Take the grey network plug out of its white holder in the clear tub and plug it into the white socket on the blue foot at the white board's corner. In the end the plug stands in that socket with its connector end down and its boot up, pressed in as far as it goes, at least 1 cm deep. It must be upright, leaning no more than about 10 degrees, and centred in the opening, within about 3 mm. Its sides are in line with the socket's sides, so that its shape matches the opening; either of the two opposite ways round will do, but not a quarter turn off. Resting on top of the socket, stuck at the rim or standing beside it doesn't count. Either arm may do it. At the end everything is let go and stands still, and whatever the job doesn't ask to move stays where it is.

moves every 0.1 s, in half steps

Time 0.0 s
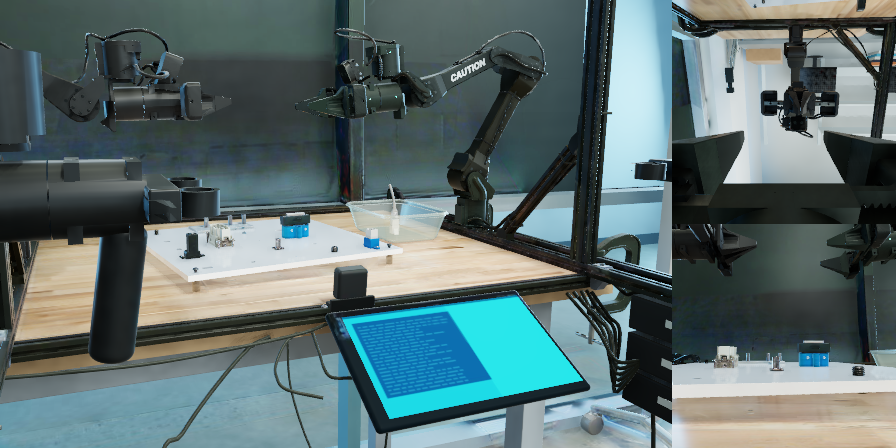C510 R482501561406509468532500405080

R515512509503502492494
R530524515506502481494
R544536524507504473488
R551542527509504469491
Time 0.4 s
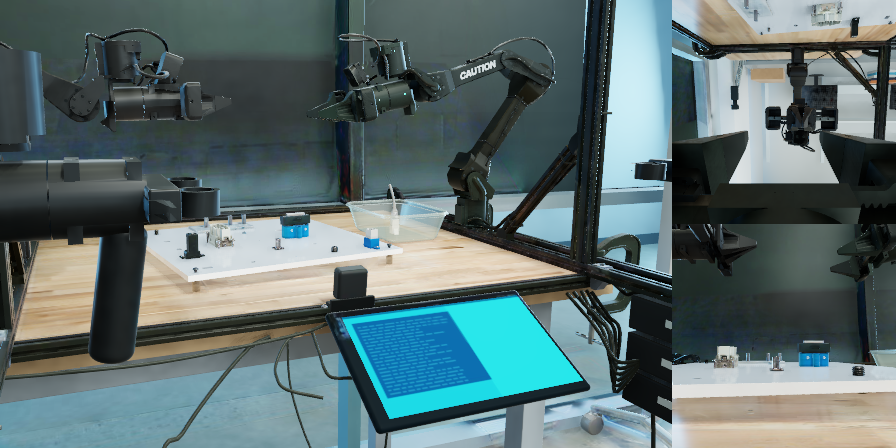C510 R489506565407523471530500405070

R538532522506502477494
R540532522508502477490
R549536525509504473491
R540528522508504477494
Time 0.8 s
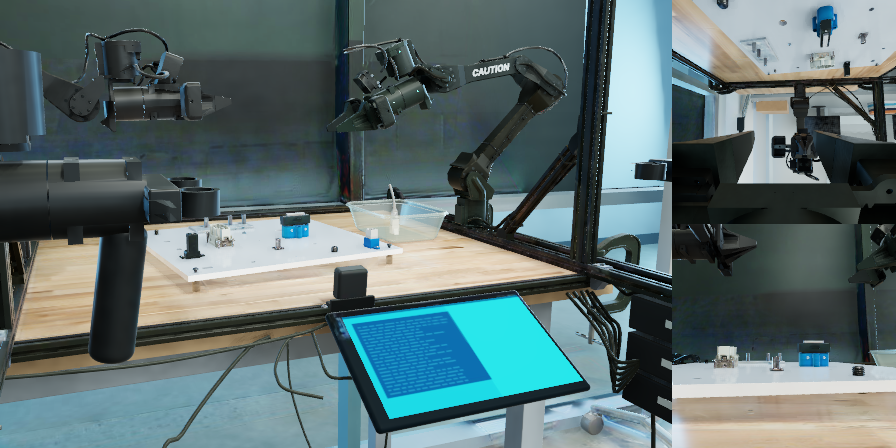C510 R498513570413541474528500404059

R538530522506504477490
R549534525507504473490
R540530522508502477494
R540530520508502475490
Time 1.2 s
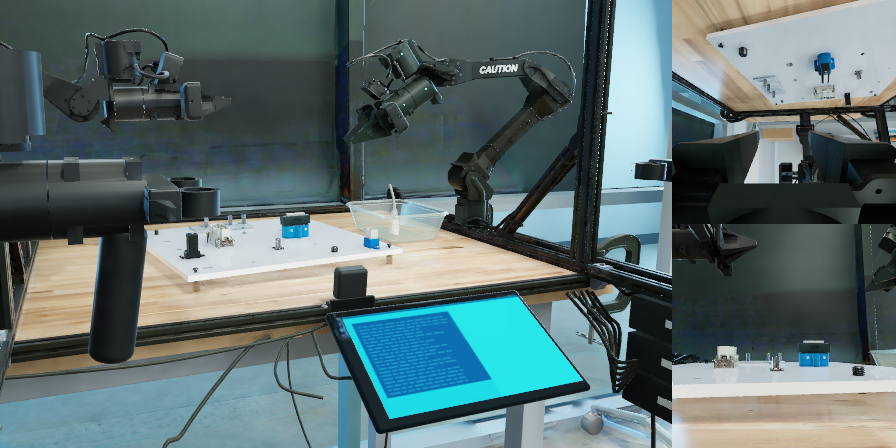C510 R506519574420556479526500403048

R549536525507504471491
R540528520506502477494
R540530522508502477490
R547534526509502473491
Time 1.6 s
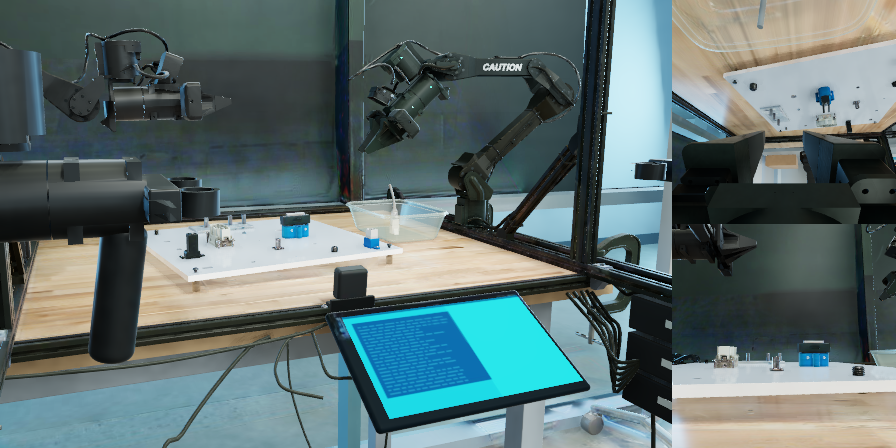C510 R515525579431570484524501403036

R540530522506504477494
R538530518506504479500
R538532520506502477500
R538532520508502477500
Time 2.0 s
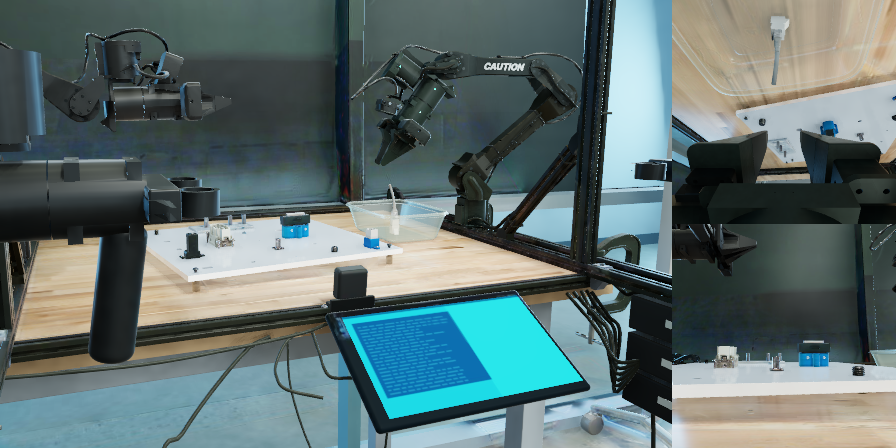C510 R524531583443581488522501402032

R523518512505502487500
R517516508503502490500
R517520510503502488500
R517520508503500488500
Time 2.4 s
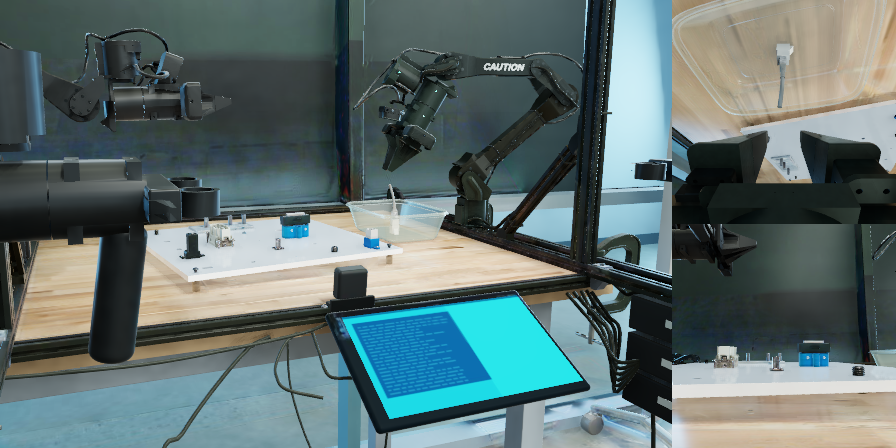C510 R528534585449585491521502402032

R515516507503500490500
R513512505503500492500
R511510505501502494500
R509510505501502494500
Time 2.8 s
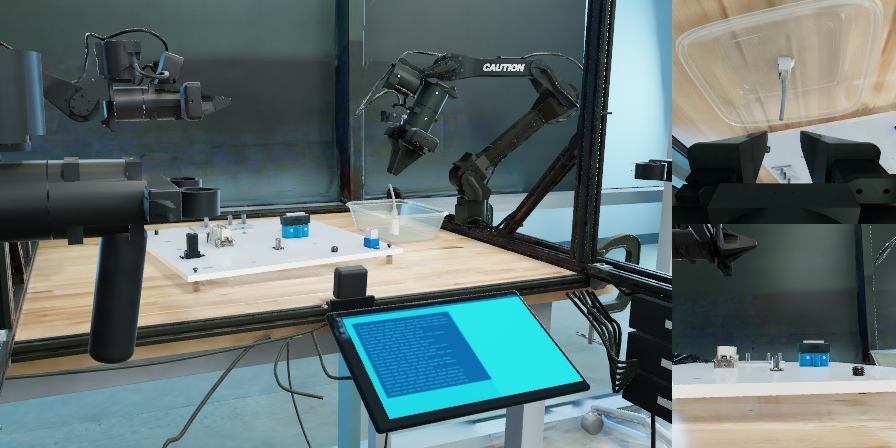C510 R530536586453588492520503402032

R509510505
R509510505501500494500
R506508503
R504504502
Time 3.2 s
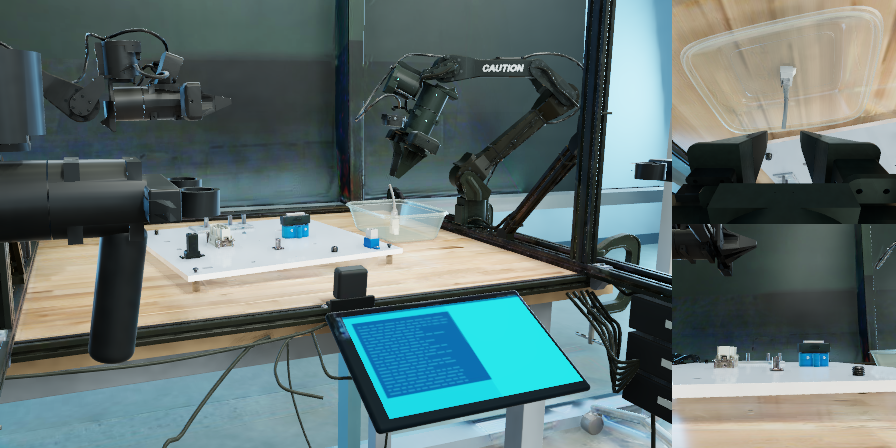C510 R531537587455589493520503402032

hold
hold
hold
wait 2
R500522498
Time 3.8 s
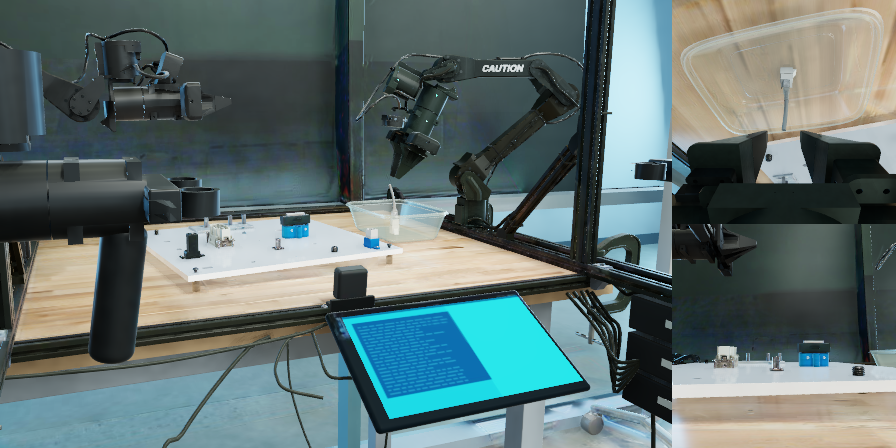C510 R532537587455589493520503402032

R498542498500500498500
R498558498
R498556500
R498538500
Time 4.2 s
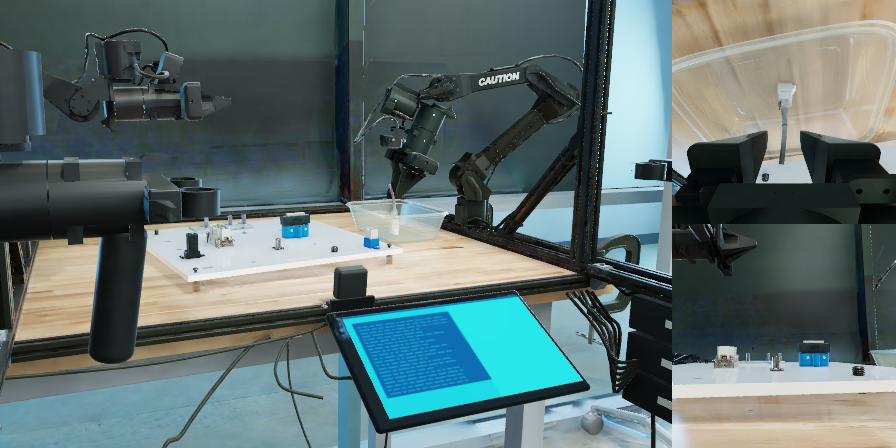C510 R531549587458590493521502402032

R498530500
R498530500
R500528500
R500520502
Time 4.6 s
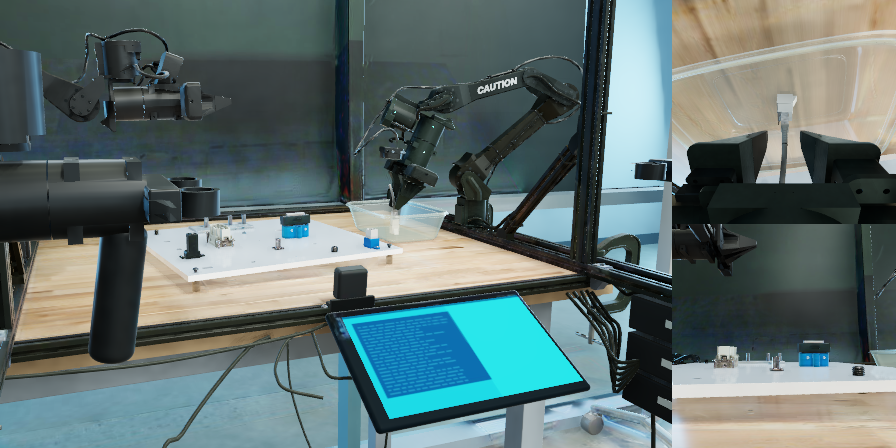C510 R531554587458590493521502402032

R500516500
R500512500
R498506500
R498502500500500500467
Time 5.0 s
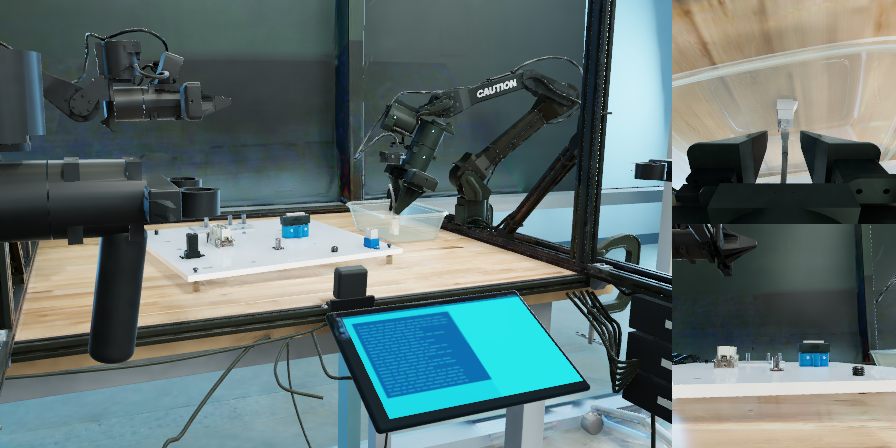C510 R531556587457590493521502402026

R500500500500500500467
R500500500500500500480
R500500500500500500492
R500500502500500500492
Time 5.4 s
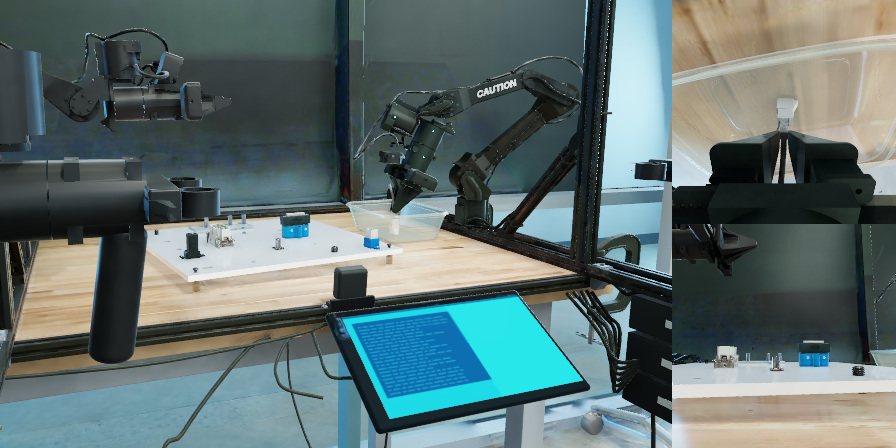C510 R531556587457590493521502402008

R500500502500500500492
R500496500
R500492500
R500484500
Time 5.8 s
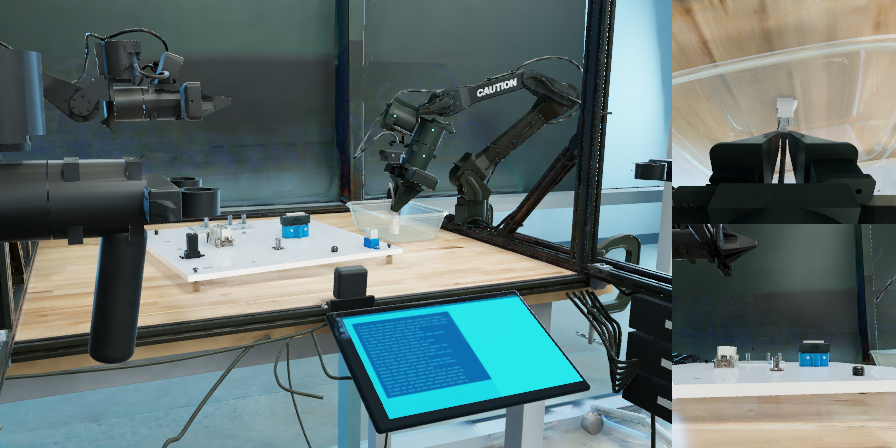C510 R531555587458590493521502402008

R500482500
R498488500
R498496500
hold
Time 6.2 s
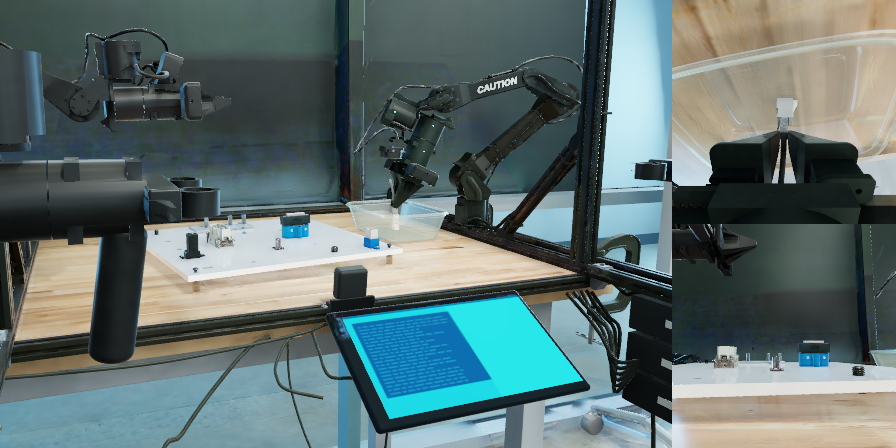C510 R531554587458590493521502402008

hold
R500506500
R500514502
R500518500
R500516500
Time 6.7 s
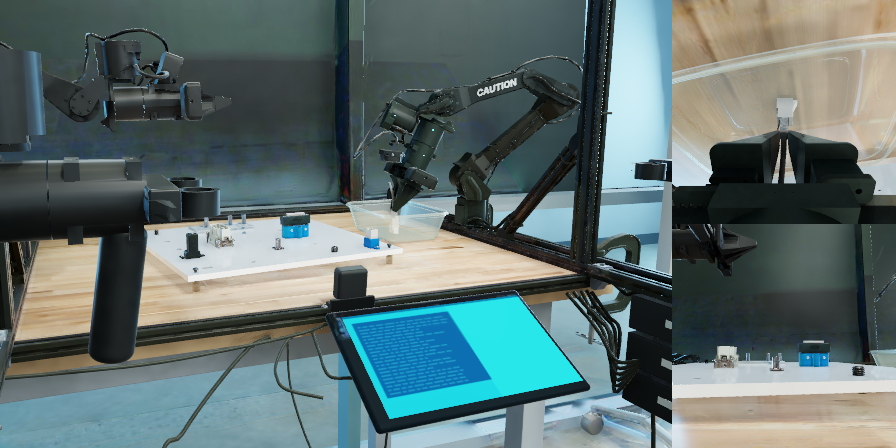C510 R531556587457590493521502402008

R500506500
R500496500
R500492500
R500490500
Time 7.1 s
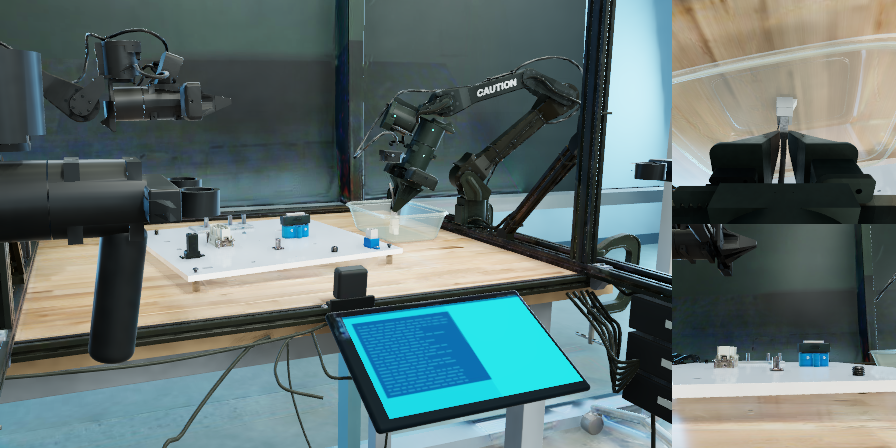C510 R531555587457590493521502402008

R500486500
R502484500
R500488500
R498494500
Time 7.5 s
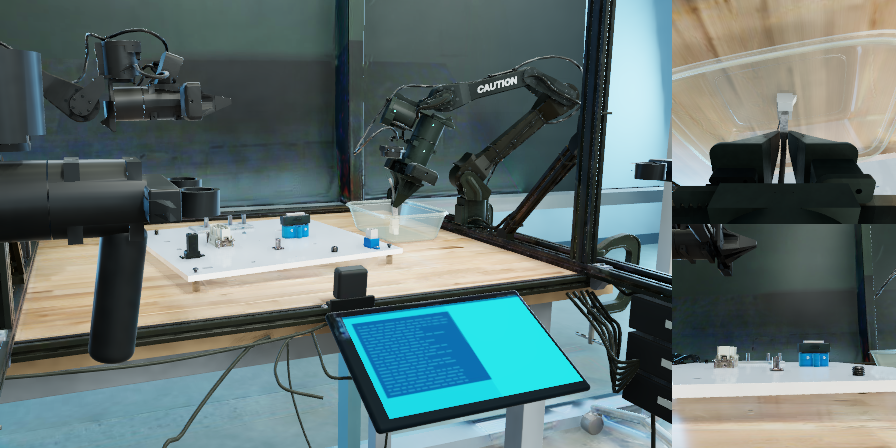C510 R531553587458590493521502402008

hold
hold
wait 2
R500480496
R499458492
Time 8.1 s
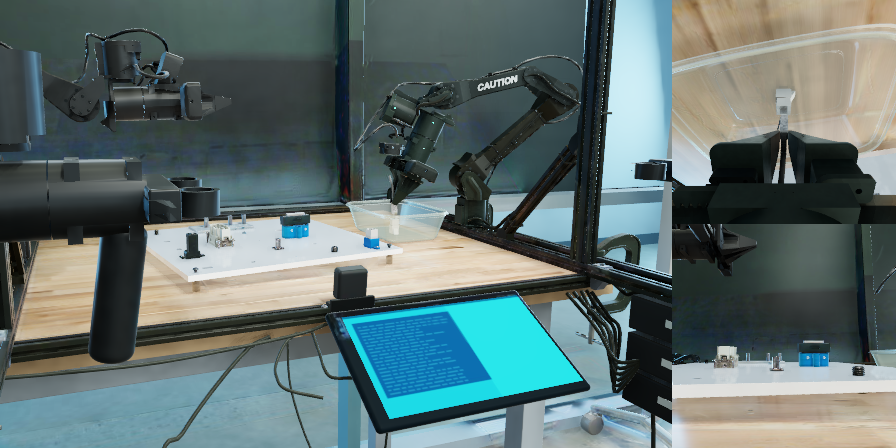C510 R531552586457590493521502402008

R490438459502496500492
R483432427504490498492
R480448420504490500492
R481470429504492500492
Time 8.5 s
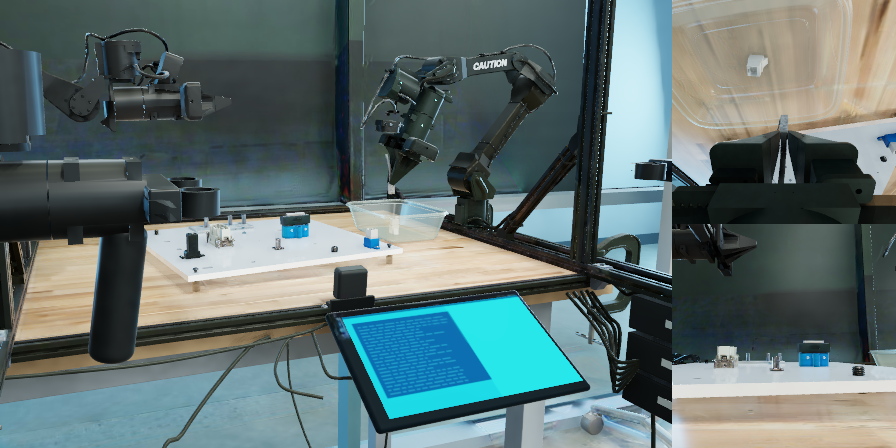C510 R528539573458591493527505404008

R483482431502492498492
R487486453
R489494453502494500492
R486498441504492500492
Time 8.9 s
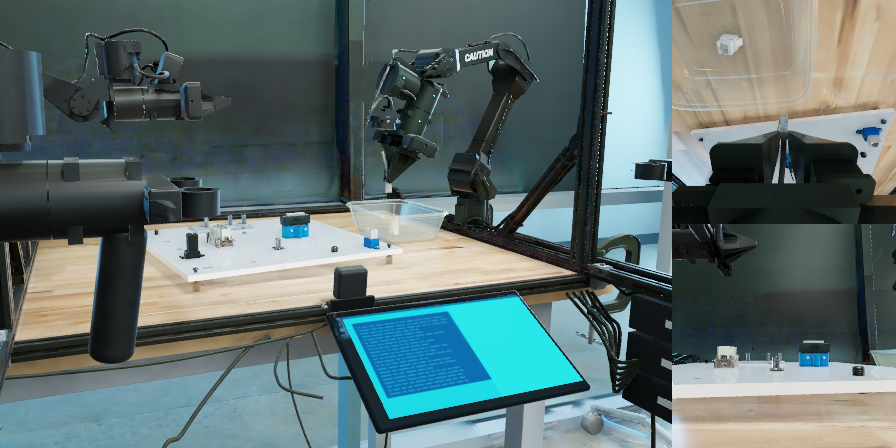C510 R525537562460591492532506406008

R483494427504490500492
R487496451
R487500451502494500492
R486504439502494500492
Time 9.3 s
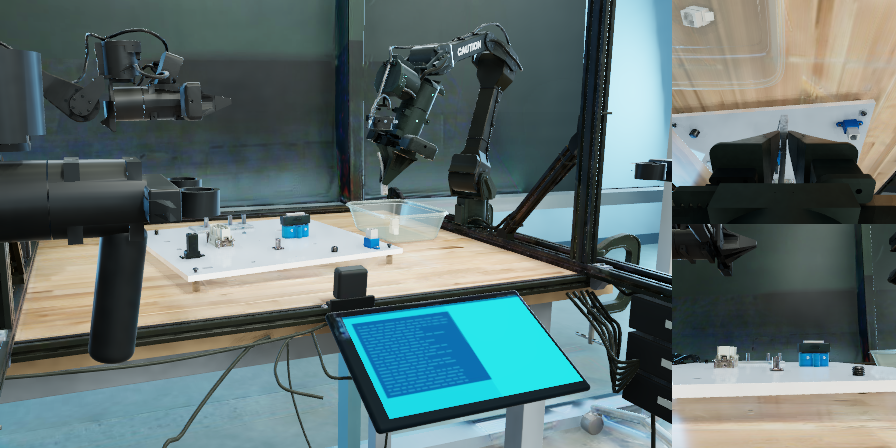C510 R522537551460591492537508407008

R483504427502492500492
R487502451
R487506453502494498492
R486510441502492500492
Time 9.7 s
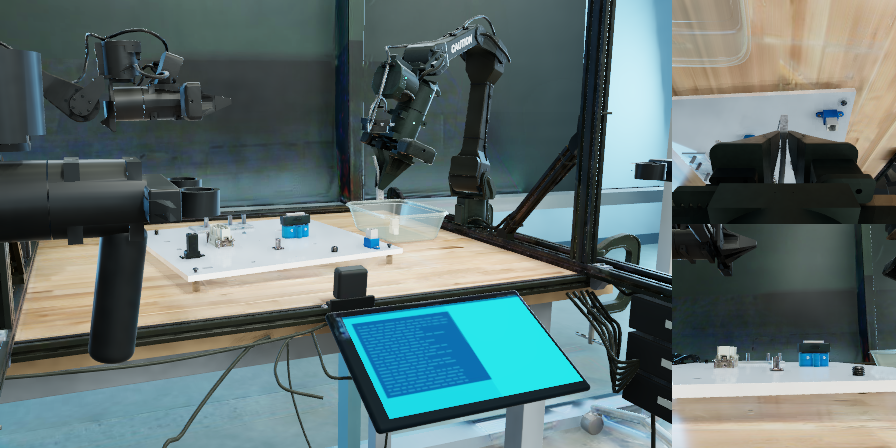C510 R519538540461592491541509409008

R484512433502492500492
R489508451
R490512461502496500492
R493516465502494500492
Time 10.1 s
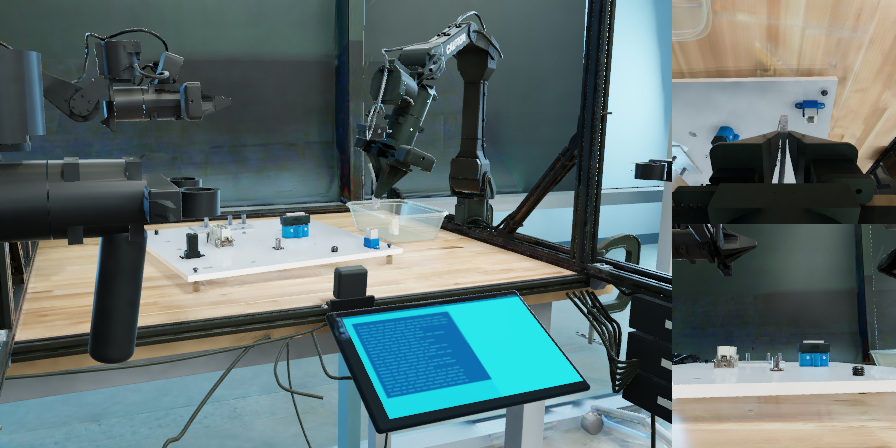C510 R517541530461592491544510411008

R491516469
R494512475500496500492
R494510478
R496506482
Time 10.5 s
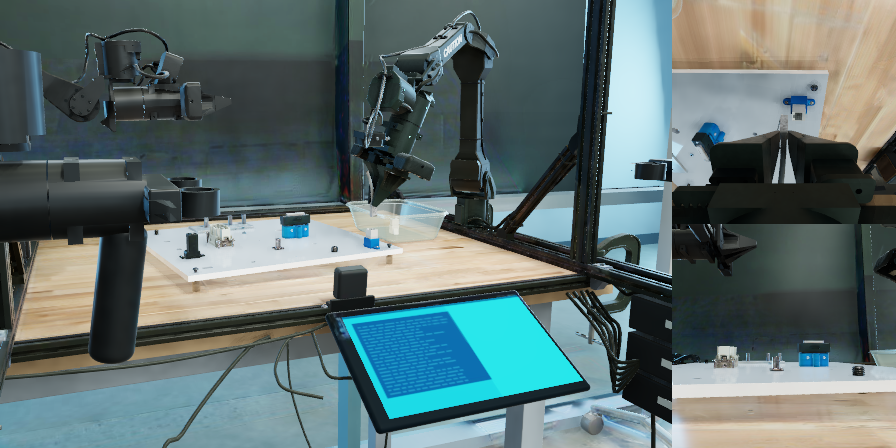C510 R515543525462592490546510412008

R497506486502498500492
R497506488
R497504488500498500492
R499504490
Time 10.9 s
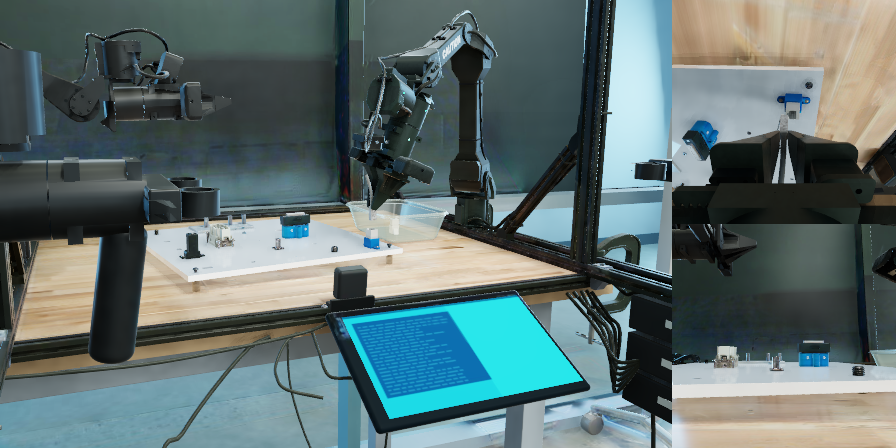C510 R515544523462592491547511412008

R499506490
R499504494
hold
hold
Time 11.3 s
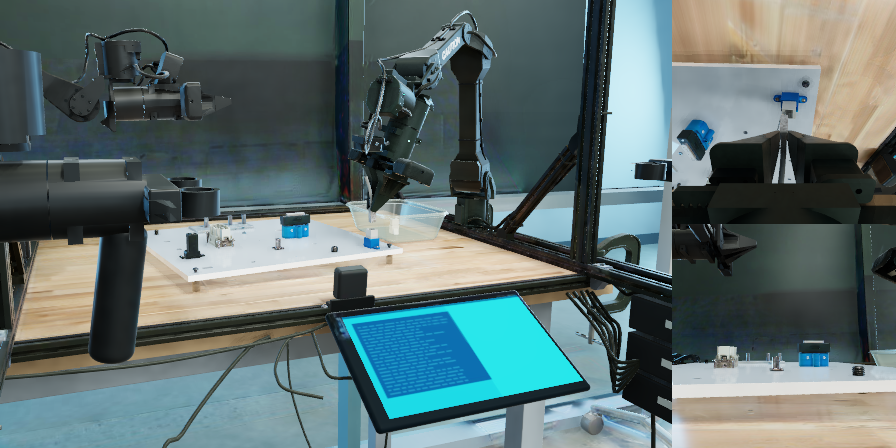C510 R514545521462592490548511413008

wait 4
R500506496502498500492
R499510492
R499512494
R500510498
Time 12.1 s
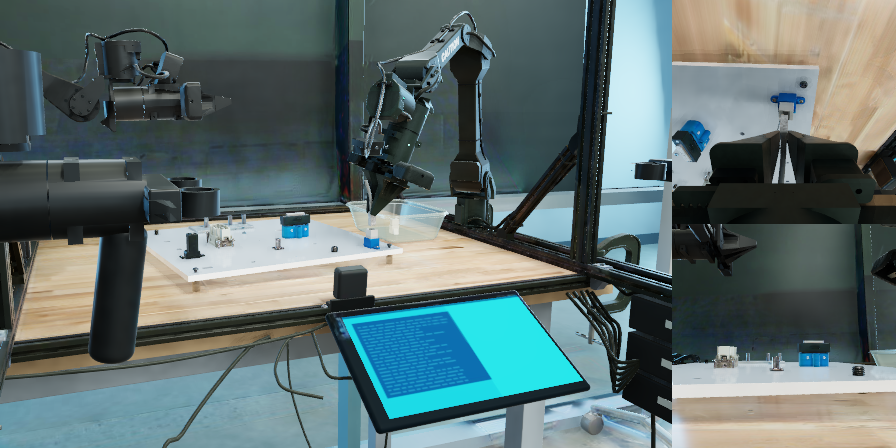C510 R514546520462592491548511413008

R500510500
R500510500
R500508498
R500506496
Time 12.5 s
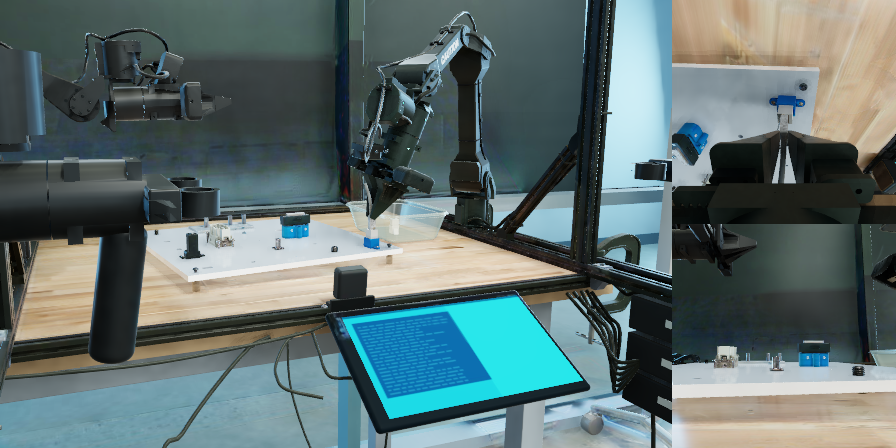C510 R514548520462592491548511413008

R499504494
R497504494
R498506496492498503492
R500508498486498503492
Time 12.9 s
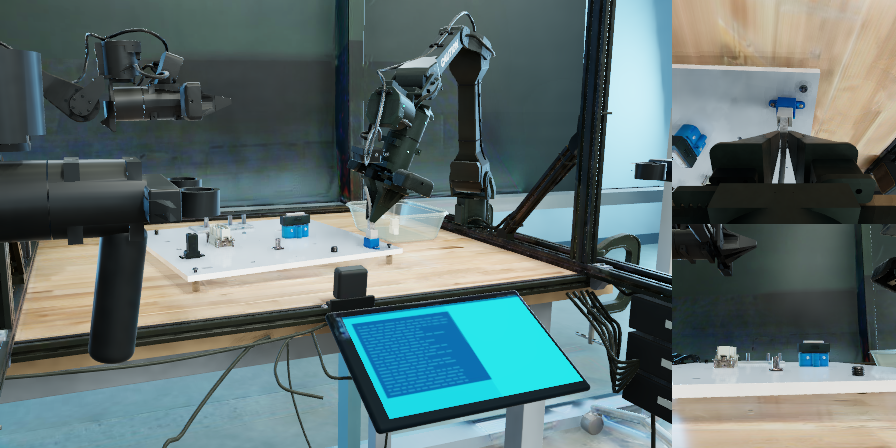C510 R514550520461591489548510413008

R500510502484500504492
R502508502486500503492
R500508502488500505492
R502510502492498503492
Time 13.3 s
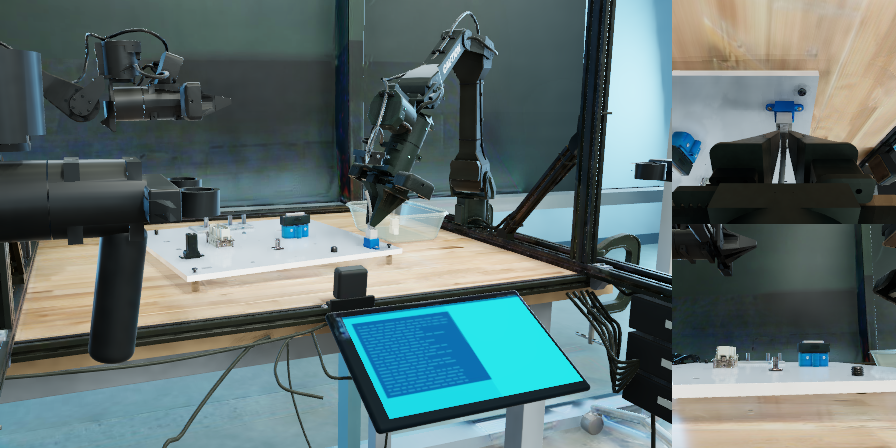C510 R514551520459589481548503412008

R500510502
R502508502
R502506502
R502504502
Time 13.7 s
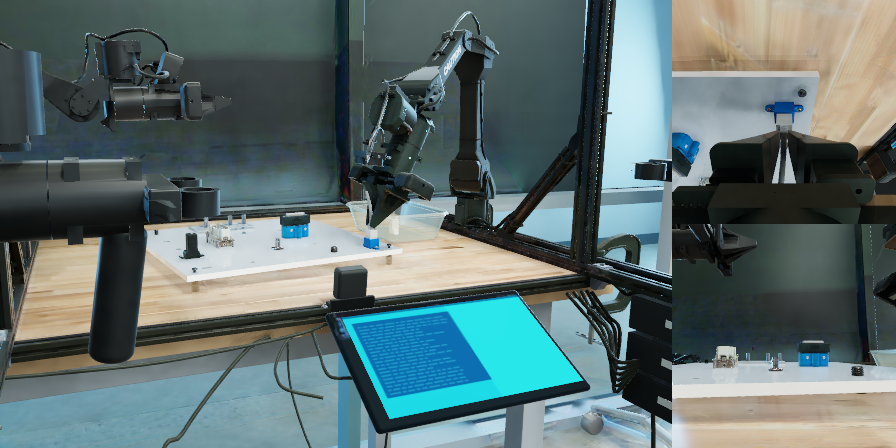C510 R514552520458588479549502413008

R502504502
R502504502
R500504500
R502506502
hold
R500504502
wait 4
R500500500502500500522
R502498500502500500522
R502496502500500500518
R500492502
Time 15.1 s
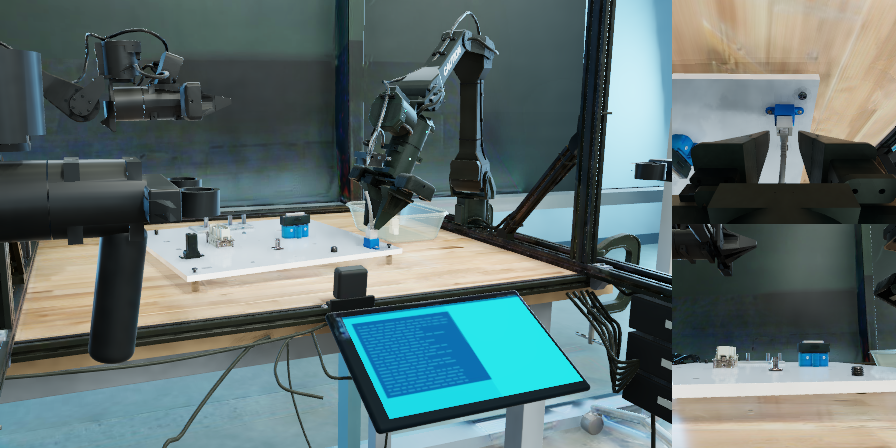C510 R514552520459589480549503413028

R509480505
R515466509
R523444514
R530426517
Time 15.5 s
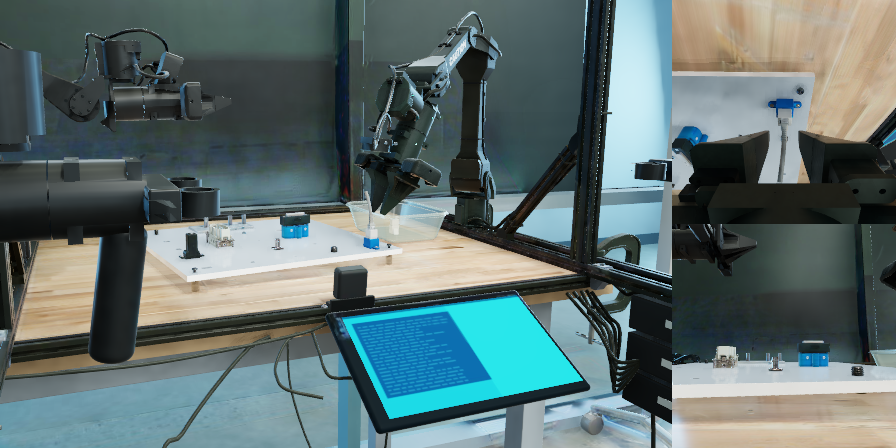C510 R518544523459589479549502413029

R530428517
R526438516
R519458510
R513470507
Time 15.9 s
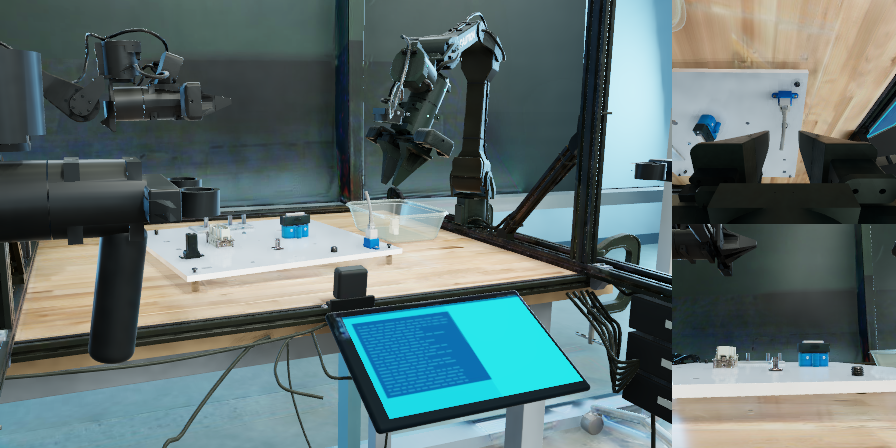C510 R523533525459589479549503413029

R506484503
R502492500
hold
hold
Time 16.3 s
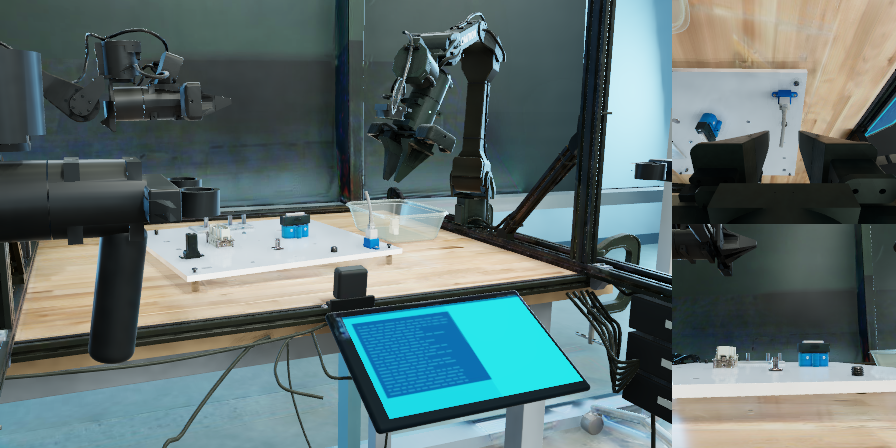C510 R523532525459589479549503413029

hold
hold
hold
hold
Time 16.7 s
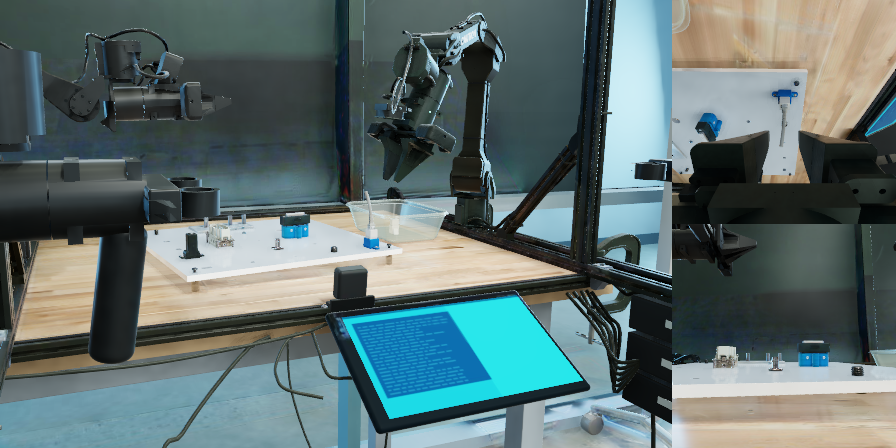C510 R523532525459589479549503413029

hold
hold
hold
hold
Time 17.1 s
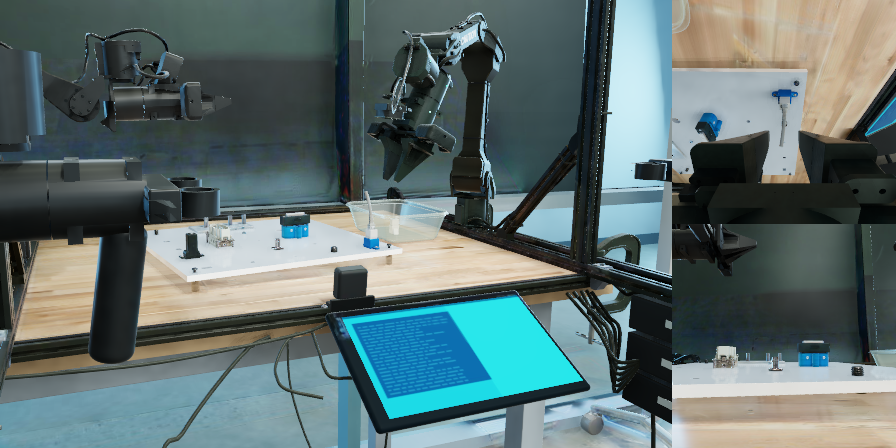C510 R523532525459589479549503413029

hold
hold
